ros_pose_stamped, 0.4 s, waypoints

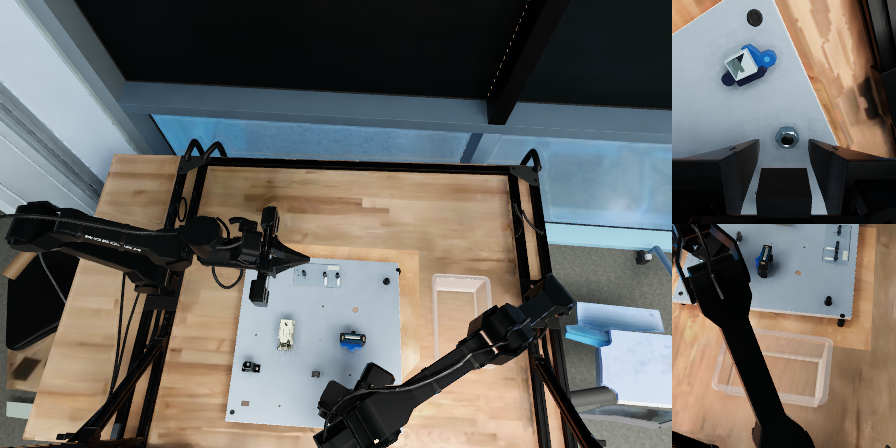R 426 263 63, 18 -8 -98, 44 90 1, 39. Camera 438 284 1039, 5 -41 -91, -100 -7 -2
pose: {position: {x: 0.4259, y: 0.2632, z: 0.0632}, orientation: {x: 0.223, y: 0.970, z: -0.018, w: 0.099}}
gripper: {position: 0.0394}

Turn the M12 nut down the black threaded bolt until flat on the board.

pose: {position: {x: 0.3830, y: 0.2432, z: 0.1069}, orientation: {x: 0.224, y: 0.969, z: -0.023, w: 0.097}}
gripper: {position: 0.0403}
